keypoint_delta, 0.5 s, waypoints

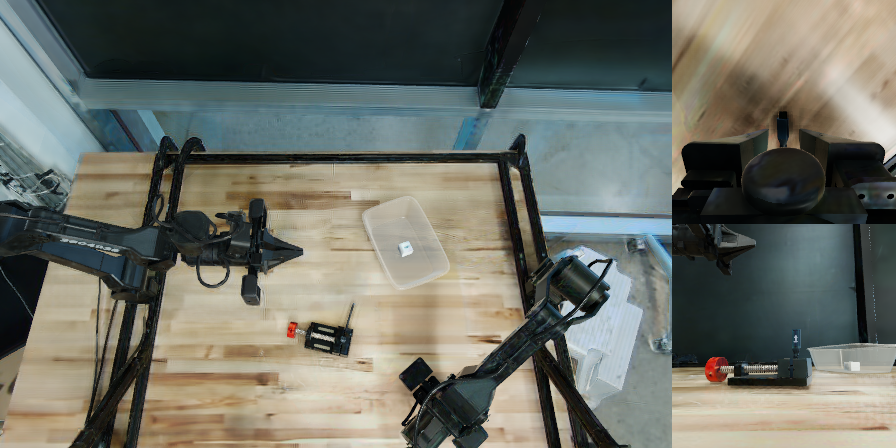R 204 1009 54, 1 100 0, 63 0 -78, 29. Camera 1028, 0 90 43, 100 0 0

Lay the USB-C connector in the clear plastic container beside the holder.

R500506499509500491491500513
